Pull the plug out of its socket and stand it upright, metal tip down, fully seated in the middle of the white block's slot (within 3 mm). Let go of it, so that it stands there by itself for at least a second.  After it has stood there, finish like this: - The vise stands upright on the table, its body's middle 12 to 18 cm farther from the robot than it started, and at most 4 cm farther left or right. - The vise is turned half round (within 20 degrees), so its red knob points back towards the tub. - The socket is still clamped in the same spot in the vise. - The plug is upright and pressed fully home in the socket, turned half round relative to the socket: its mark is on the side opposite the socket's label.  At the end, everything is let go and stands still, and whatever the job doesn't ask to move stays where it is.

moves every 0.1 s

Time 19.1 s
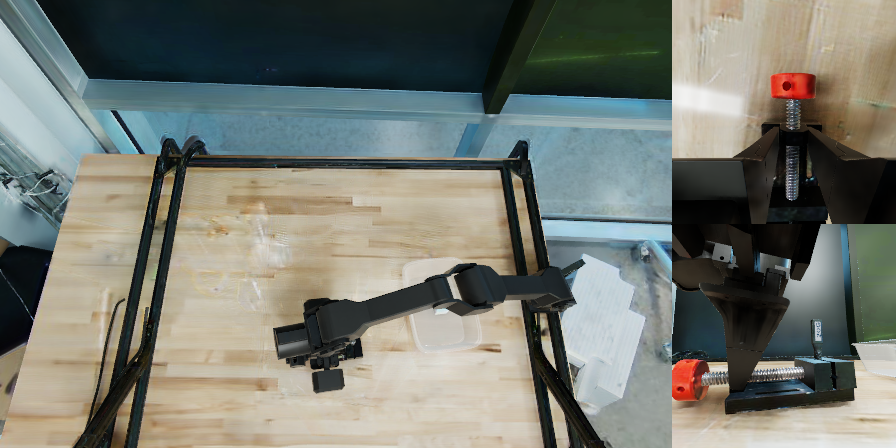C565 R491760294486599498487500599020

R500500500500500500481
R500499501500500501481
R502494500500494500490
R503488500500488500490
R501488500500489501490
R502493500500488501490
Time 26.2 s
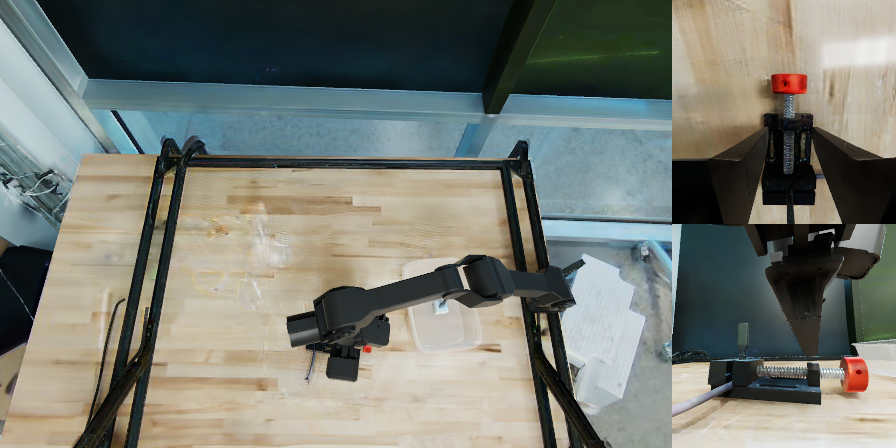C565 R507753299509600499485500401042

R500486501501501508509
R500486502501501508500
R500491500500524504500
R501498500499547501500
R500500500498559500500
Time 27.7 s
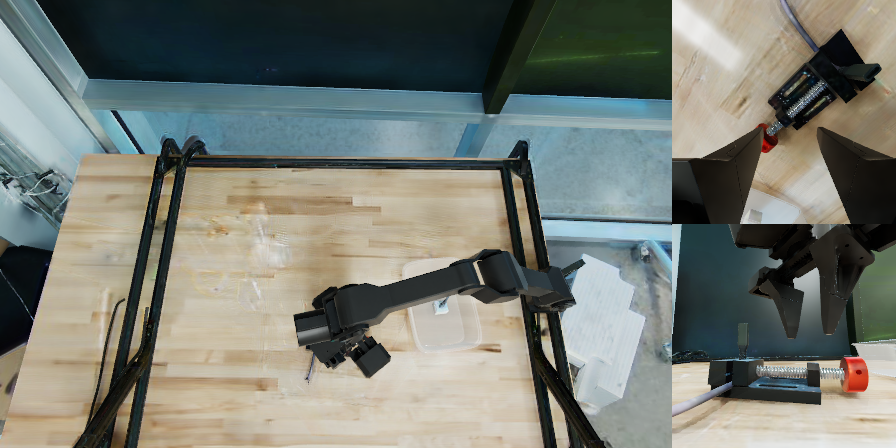C565 R507749299500600500446500584048

R500501500500512500500
hold
hold
hold
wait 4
R501498501
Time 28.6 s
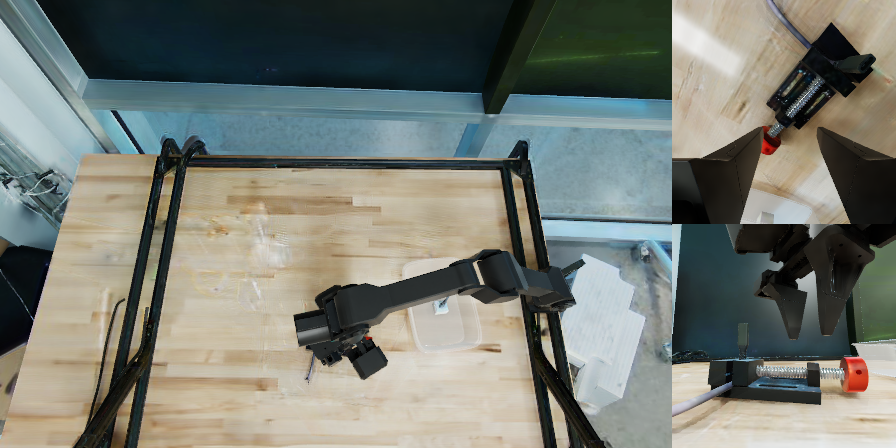C565 R507749299500600500450500586048

R504492503499501501500
R509488506499503502500
R513481509499504503500
R518476511498505504500
R524473514498506505500
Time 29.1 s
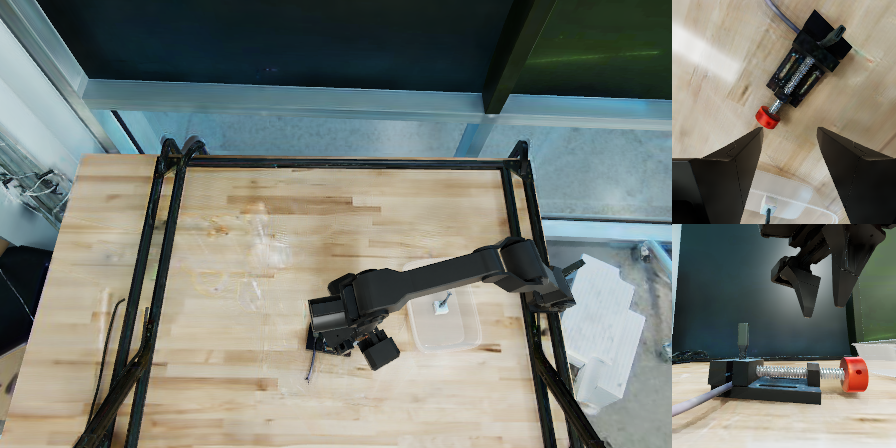C565 R513740303495600499455499589048

R528473515498507506500
R533474516498507507500
R537476516497507507500
R541480516497508507500
R544485516497509507500
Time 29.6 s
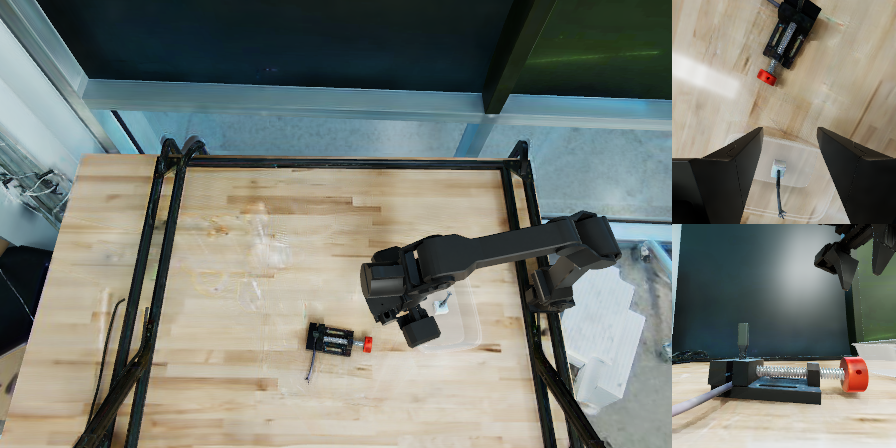C565 R531727311482598496467498594048

R545490516497509508500
R545495513497508508500
R543501512497507507500
R539505510497507506500
R535509509497507506500
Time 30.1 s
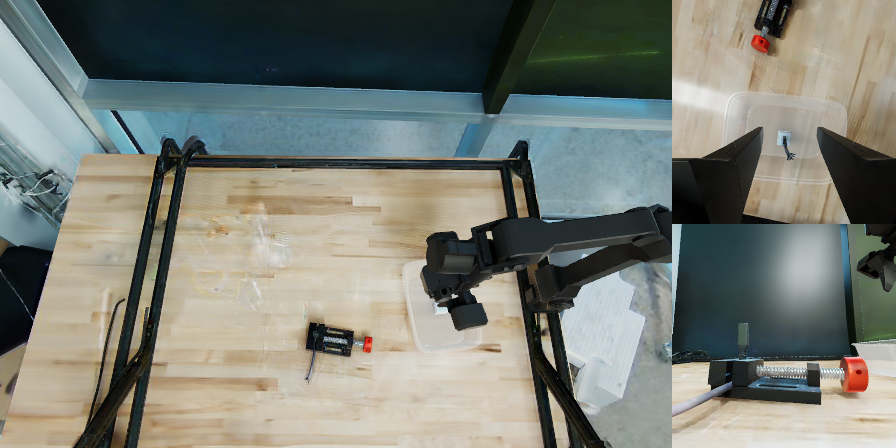C565 R552726317469595495480499598048

R531511507498506506500
R526512505498505505500
R520512504499504503500
R514509503499503503500
R508506501
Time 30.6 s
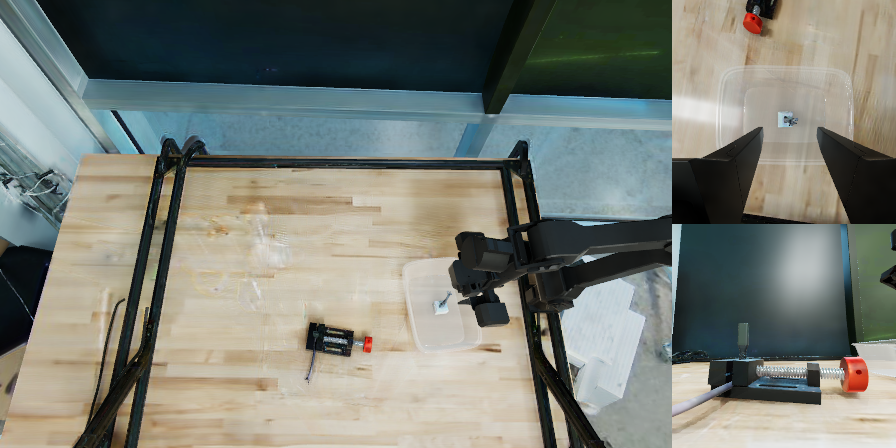C565 R563731319462593496488500599048

R503502500
hold
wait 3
R498506500
R493521500
R490537499
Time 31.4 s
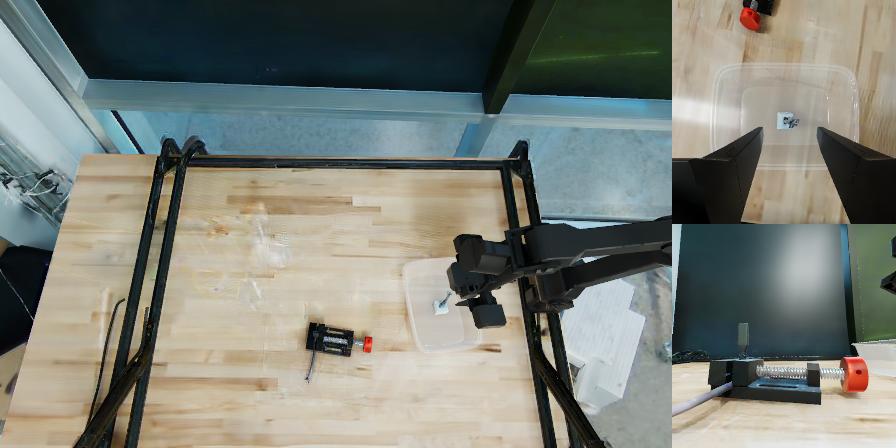C565 R562736319462592495488500599048

R491545498
R495542498
R498529499
R500513500
R500503500
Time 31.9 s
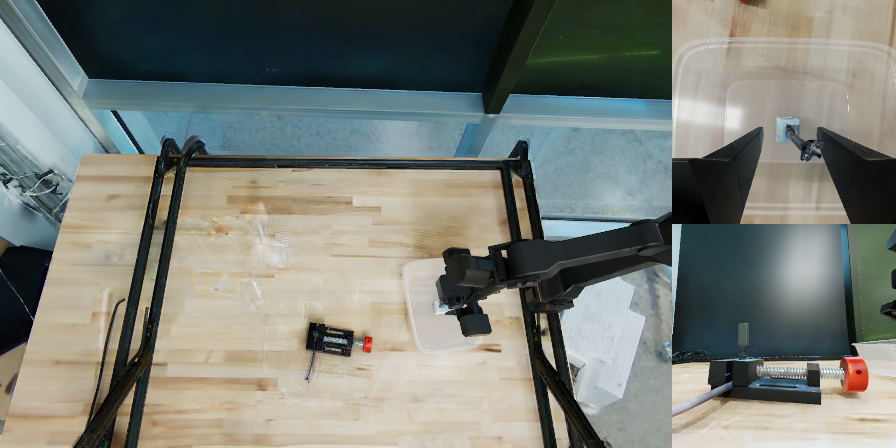C565 R560750318462592495488500599048

hold
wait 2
R500502500500501500491
R499503500500501500491
R499505500500500500490
R499506499500500500493
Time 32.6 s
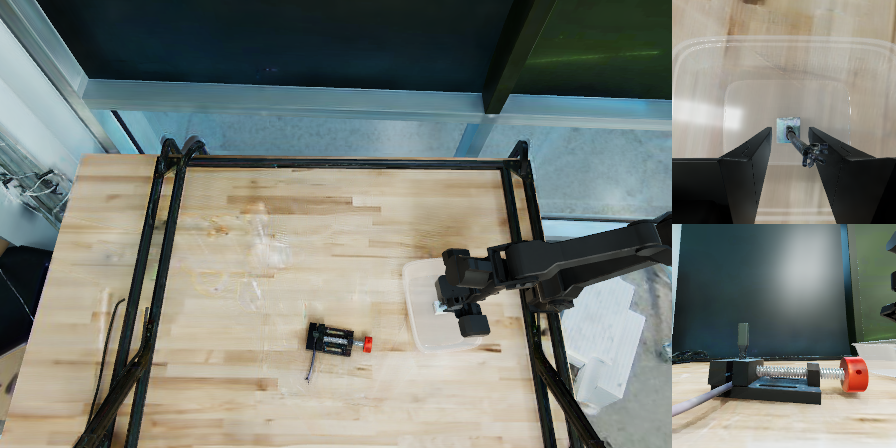C565 R560752318462592495489500599030

R500506499500500500489
R500506499500500500494
R500503500500500500475
R500501500500500500482
R500500500500499500490
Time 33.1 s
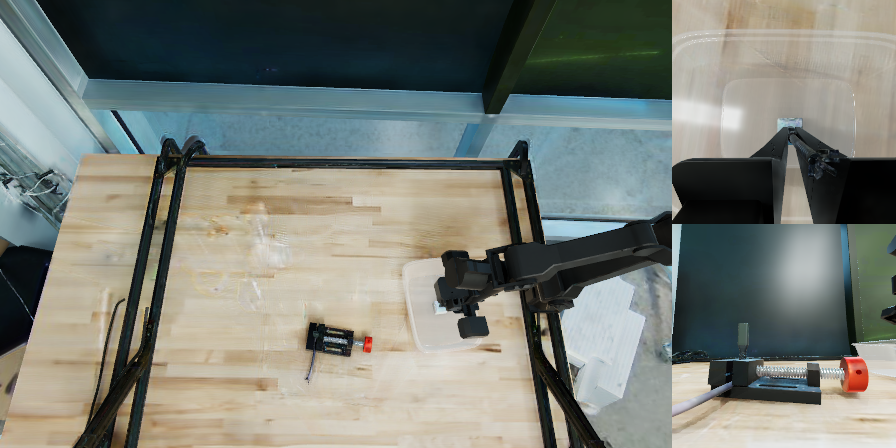C565 R560753318462592495489500599005

hold
hold
hold
R500497499
R500493500
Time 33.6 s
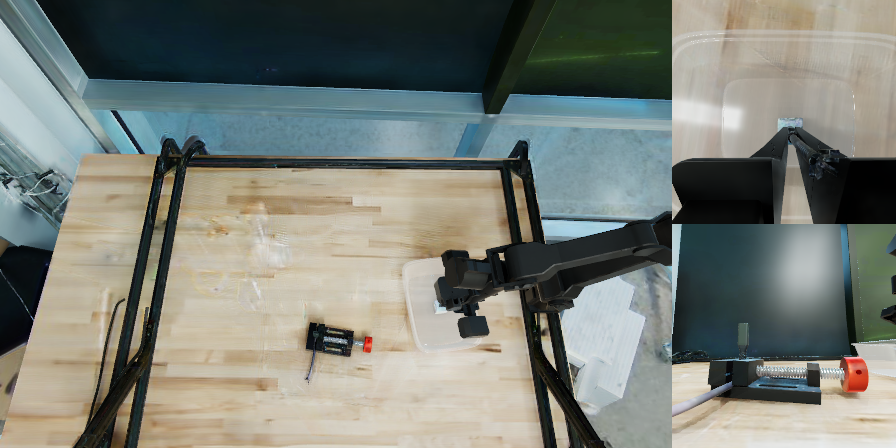C565 R560753318462592495488500599005

R499488500
R500486501
R500485500
R500485500
R500492500
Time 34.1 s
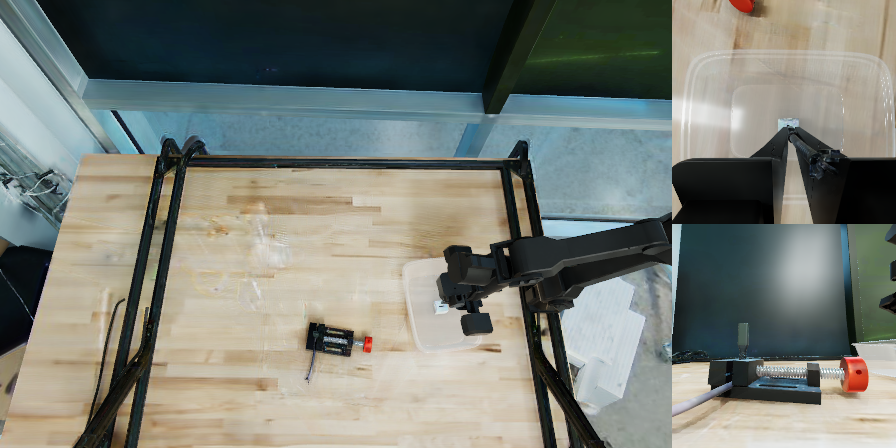C565 R560746318462592495488500599005

R500497500
hold
hold
R498498500
R493495499500501500496
R483488498500502500496
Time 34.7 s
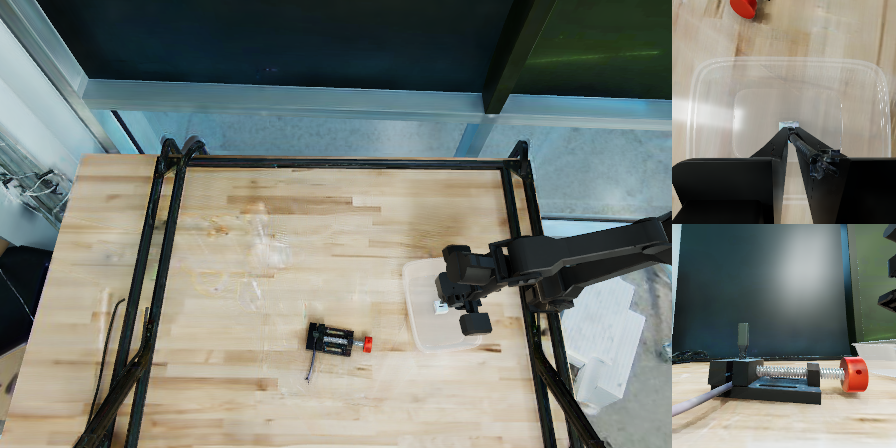C565 R558744318462592495489500599005

R475484498500503500496
R468480497499503500496
R461479494500503500496
R455479493500504500496
R450481491500505500496
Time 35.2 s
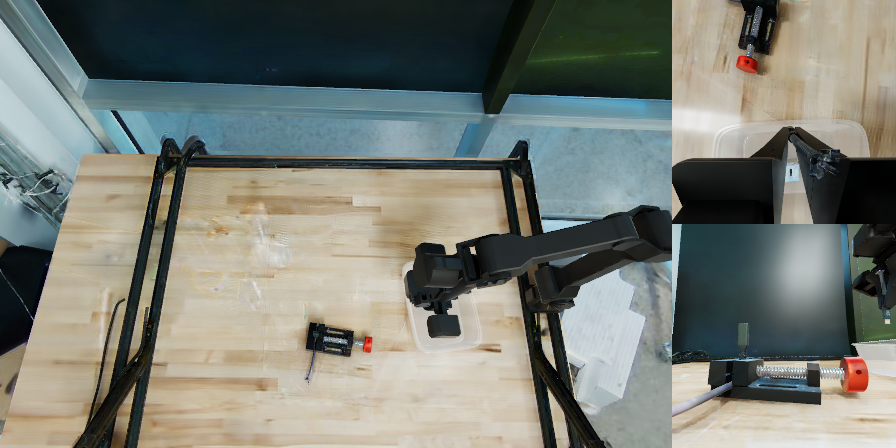C565 R539735315462592497495501600005

R448483490500505500496
R446486488500505500496
R446492486500505500496
R447496486500505500496
R450500485499505501496
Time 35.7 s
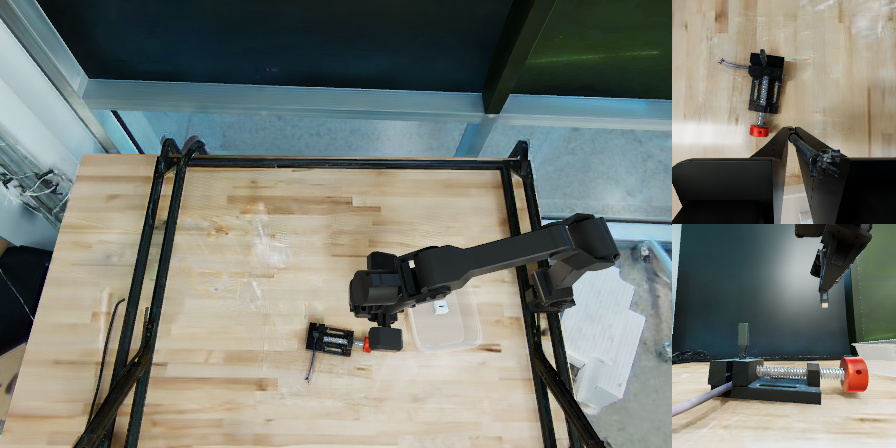C565 R513731309462592501503500600005

R454504485499505501496
R459506485500504501496
R466508487500503500496
R473508488500503500496
R481506492
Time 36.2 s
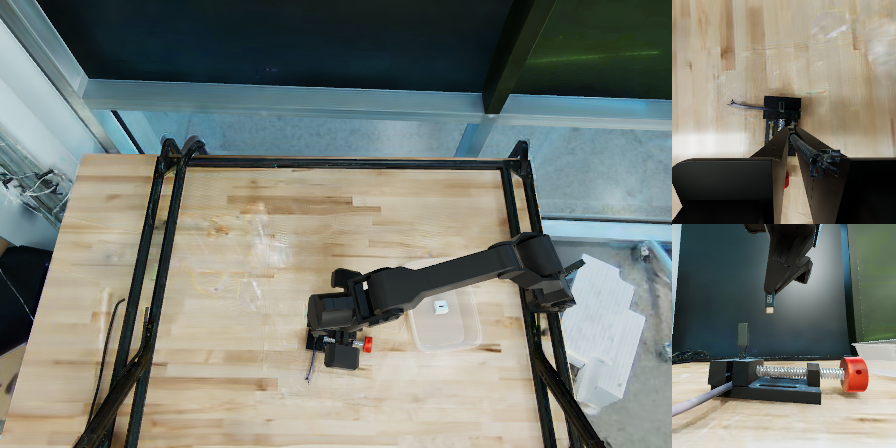C565 R495735302461592503509501600005

R489503496
R496502498
hold
hold
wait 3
R498501500
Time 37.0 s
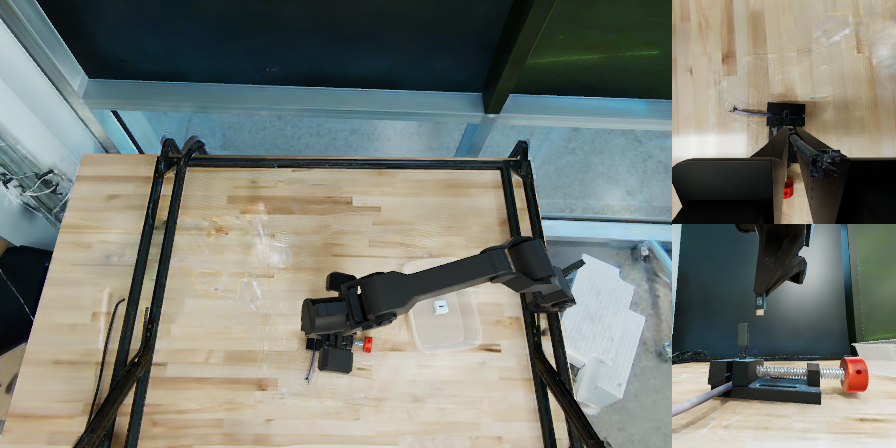C565 R493736301461592503510501599005

R496501500
R496502500
R496501500
R496502500
R495501500
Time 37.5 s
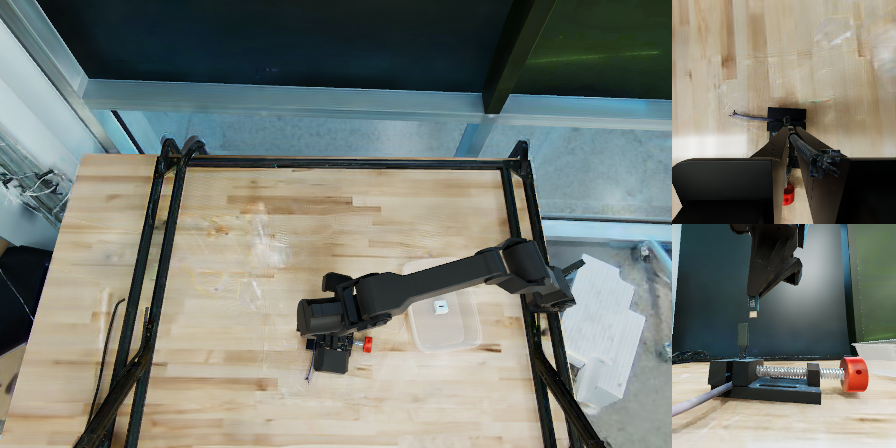C565 R491737301461592503510501599005

R495502500
R495502499
R496502499
R497503500
R498501500
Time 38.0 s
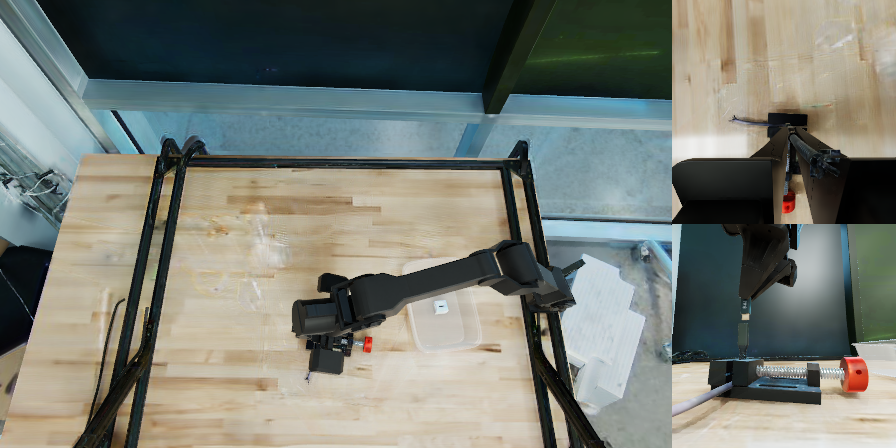C565 R489738301461592503510501599005

hold
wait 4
R499499499
R499502499
R499503499
R500504500
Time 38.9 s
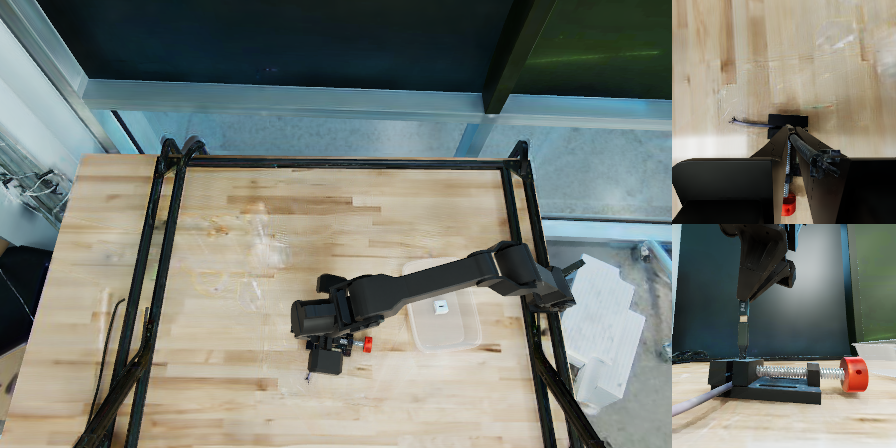C565 R489738301461592503510501599005

R501505500
R501505500
R501505501
R500505500
R501506500
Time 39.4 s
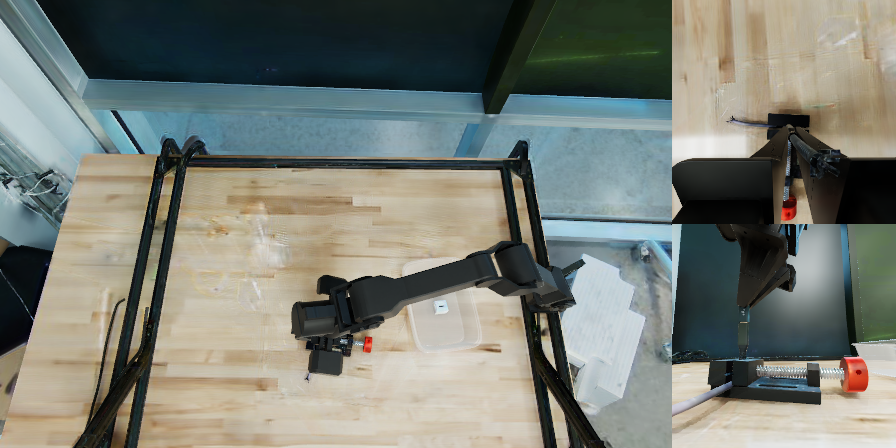C565 R489740301461592503510501599005

R500503500
R500502501
hold
R501502500
R501502501
R501503500
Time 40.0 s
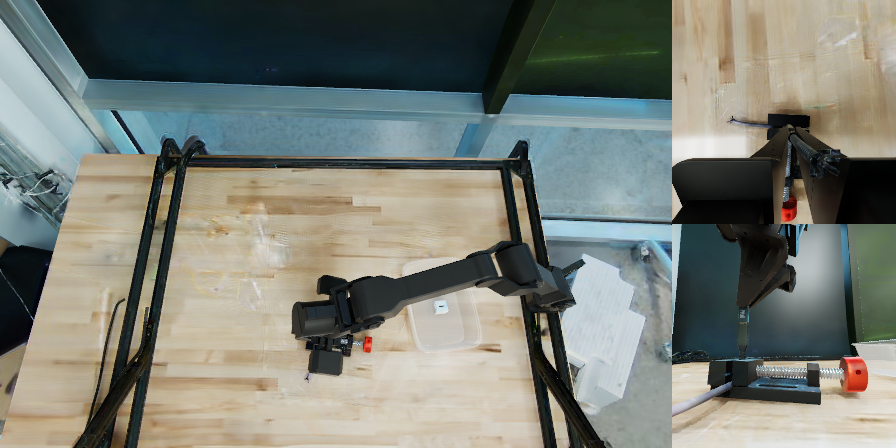C565 R489740301461592503510501599005

hold
R500500500500501500516
R500498500500500500516
R503496500500500500538
R505490500500500500521
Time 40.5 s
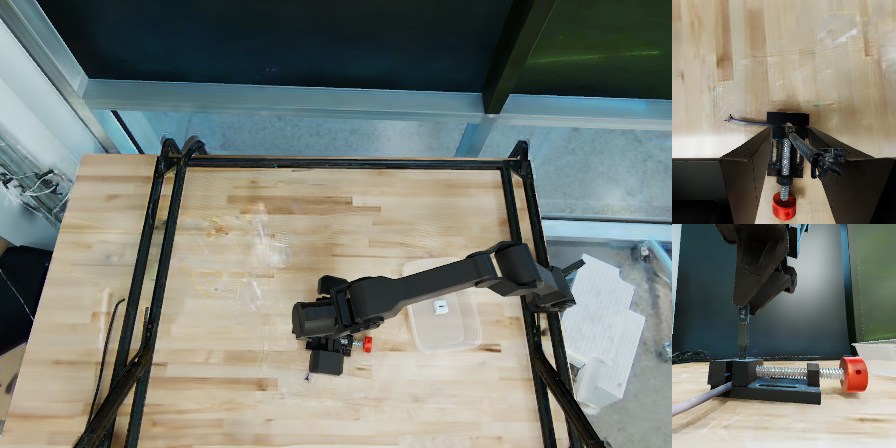C565 R490740301462592504510500599040

R503492499500500500512
R500495500
R499497499
R500497500
R500497500
hold
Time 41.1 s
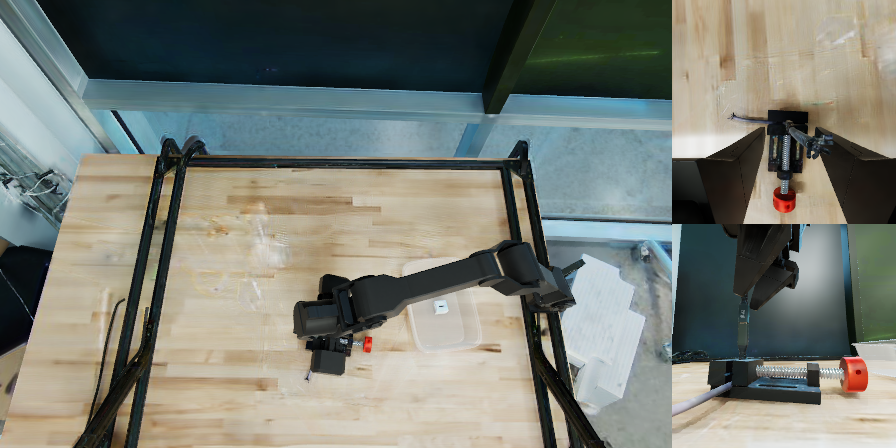C565 R490739301462592504510500600045

hold
R502501499
R506506499500501501500
R512512496500502502500
R519518494500502502500
